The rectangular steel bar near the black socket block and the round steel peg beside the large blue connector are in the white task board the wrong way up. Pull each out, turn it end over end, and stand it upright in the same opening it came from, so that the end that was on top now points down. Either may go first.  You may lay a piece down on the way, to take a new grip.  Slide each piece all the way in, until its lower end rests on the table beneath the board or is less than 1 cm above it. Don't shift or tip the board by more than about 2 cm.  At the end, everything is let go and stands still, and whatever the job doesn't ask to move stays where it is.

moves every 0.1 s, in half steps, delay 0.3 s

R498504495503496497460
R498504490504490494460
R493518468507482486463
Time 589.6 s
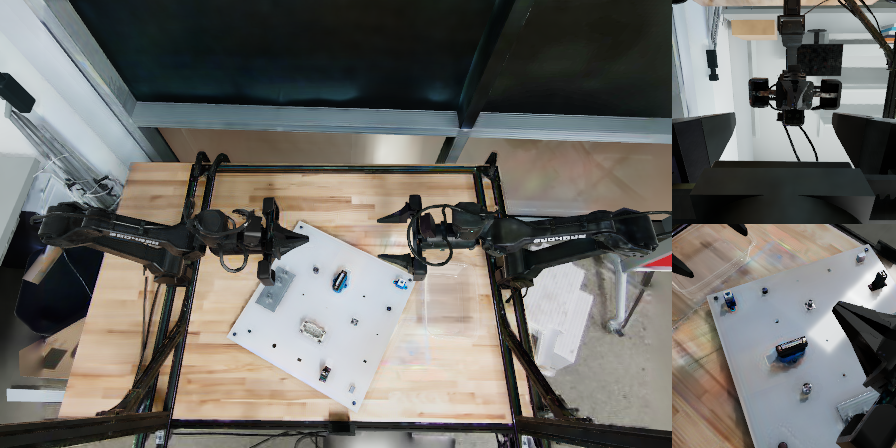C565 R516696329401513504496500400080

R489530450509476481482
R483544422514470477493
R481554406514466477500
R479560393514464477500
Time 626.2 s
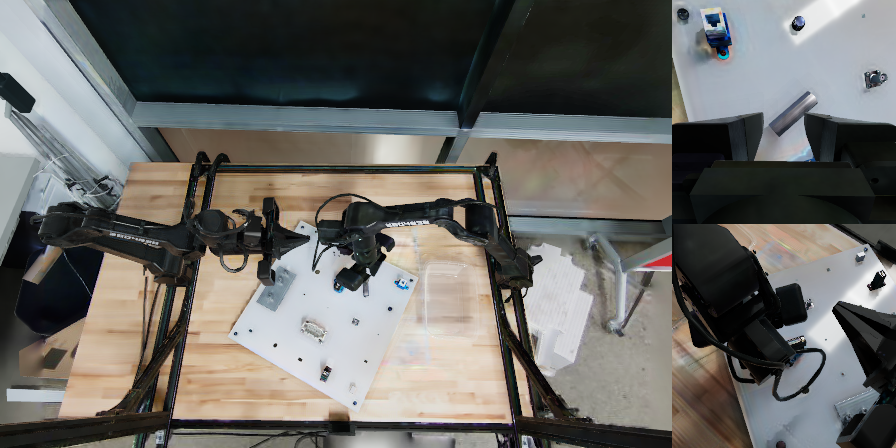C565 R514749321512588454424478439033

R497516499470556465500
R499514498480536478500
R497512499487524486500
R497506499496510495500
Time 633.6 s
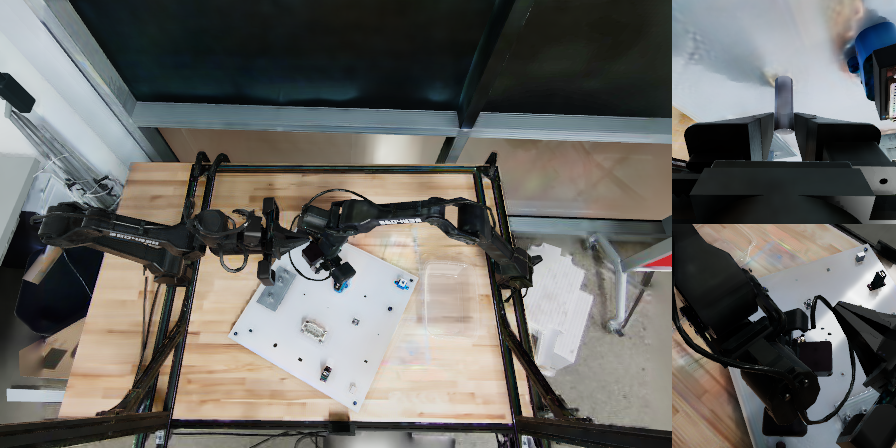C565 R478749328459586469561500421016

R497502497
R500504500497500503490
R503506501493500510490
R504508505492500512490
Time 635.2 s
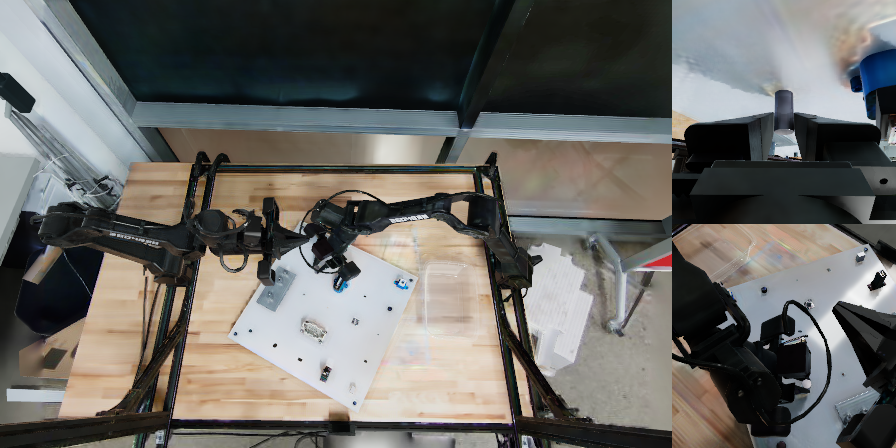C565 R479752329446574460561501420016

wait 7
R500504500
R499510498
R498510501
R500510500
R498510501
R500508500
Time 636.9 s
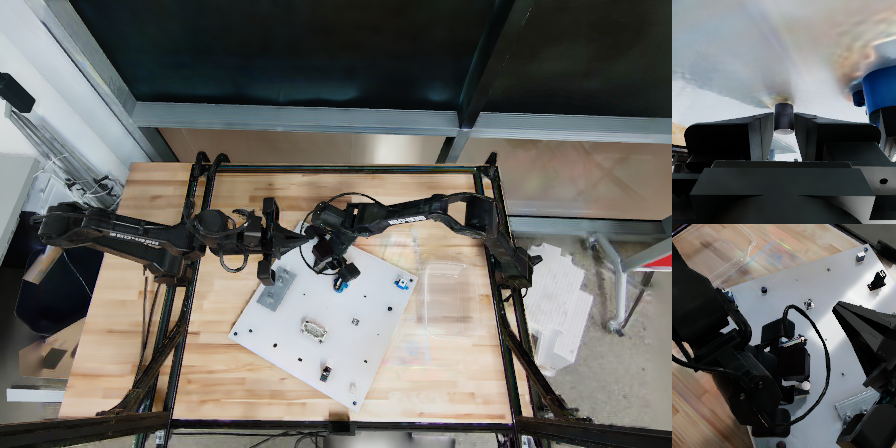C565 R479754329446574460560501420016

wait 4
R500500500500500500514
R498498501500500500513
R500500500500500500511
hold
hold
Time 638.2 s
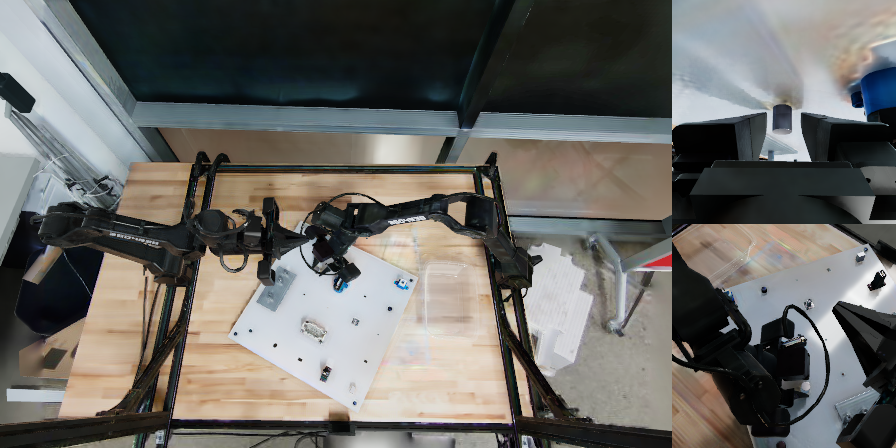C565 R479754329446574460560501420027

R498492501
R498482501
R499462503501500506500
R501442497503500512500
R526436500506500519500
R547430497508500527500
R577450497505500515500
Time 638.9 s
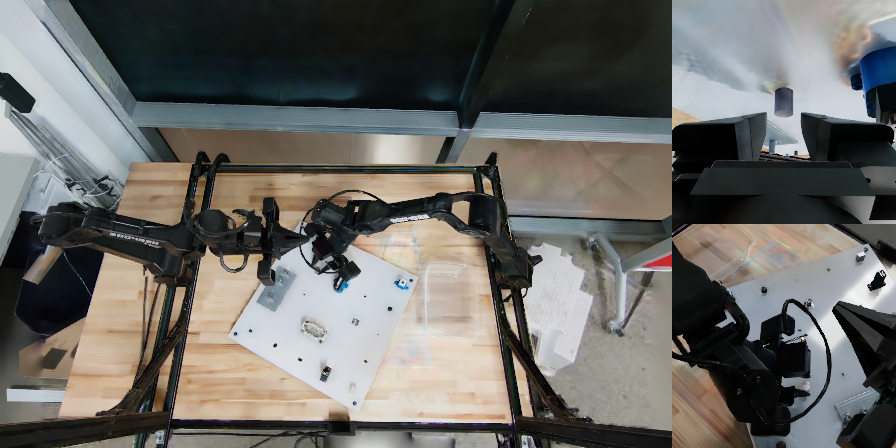C565 R480746329442571461560506420027

R596464495
R583478496496500486500
R562486497494500476500
R537490499495500478500
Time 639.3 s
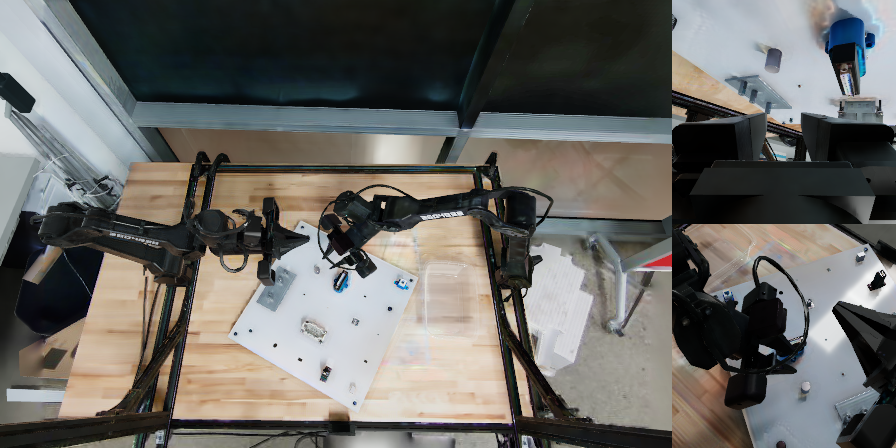C565 R494735329436567463559512420027

R519496498495500485500
R506498499499500492500
hold
hold
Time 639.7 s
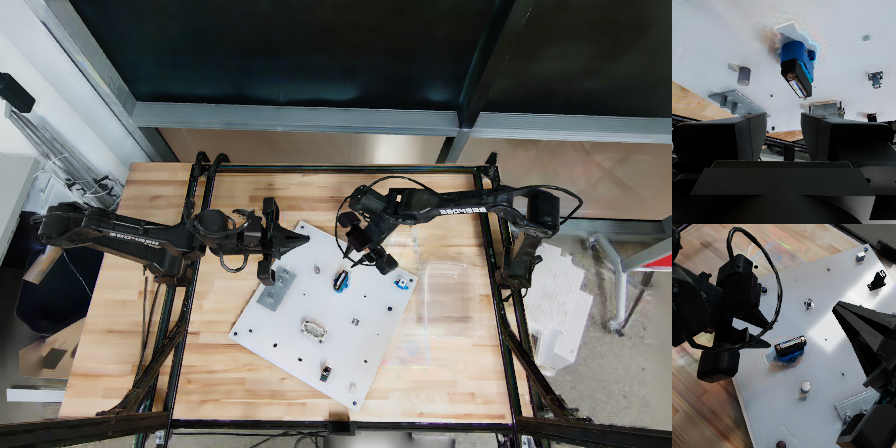C565 R501733328445574460560502420027

hold
hold
hold
hold
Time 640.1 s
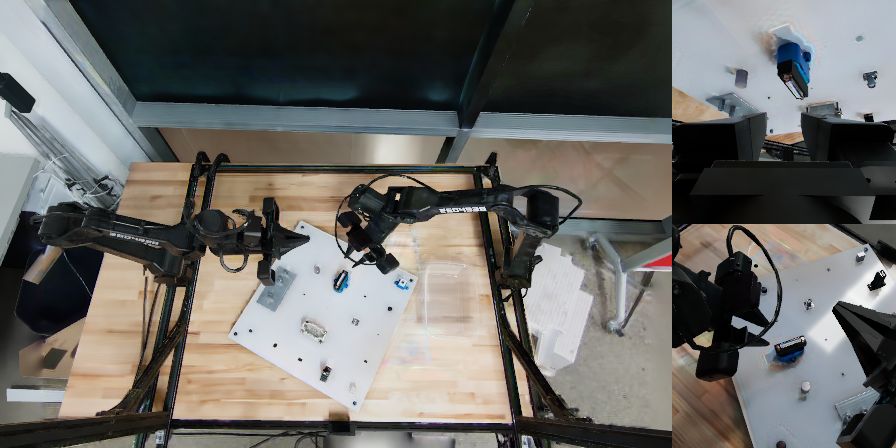C565 R501733328446574461560501420027

hold
hold
hold
hold
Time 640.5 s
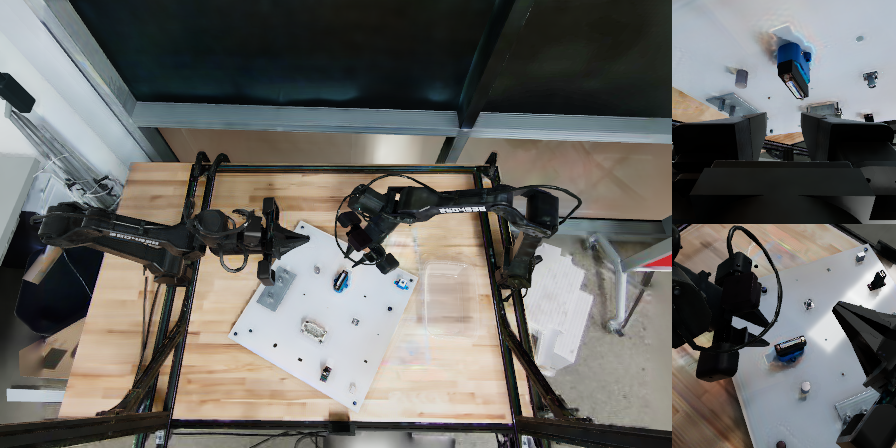C565 R501733328446574461560501420027

hold
hold
hold
hold
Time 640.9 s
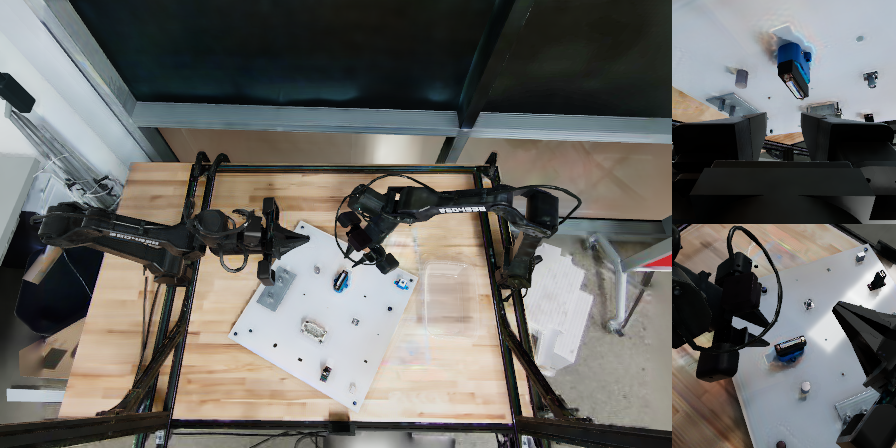C565 R501733328446574461560501420027

done
